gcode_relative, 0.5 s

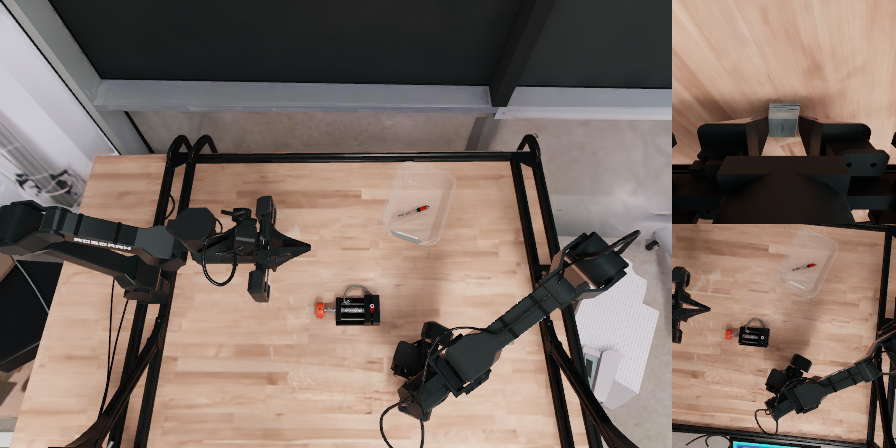R 328 178 18, 31 -12 -94, 36 93 0, 29. Camera 465 327 1033, 3 -44 -90, -100 -1 -2

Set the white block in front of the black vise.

G91 G1 X-2.0 Y-35.7 Z33.9 A-0.3 B-0.4 C5.1 S0.0
